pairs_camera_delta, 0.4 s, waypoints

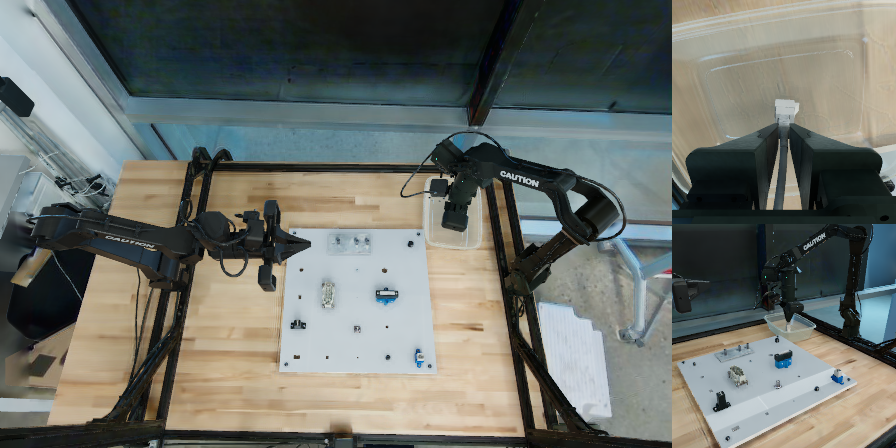R 323 -39 1086, 1 43 90, -27 87 -41, 8. Camera 1038, -1 -43 -90

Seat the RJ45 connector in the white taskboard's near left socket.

position x=-11 y=+20 z=-54 rotation rx=-0.2 ry=-0.4 rz=+0.1 grip=-8
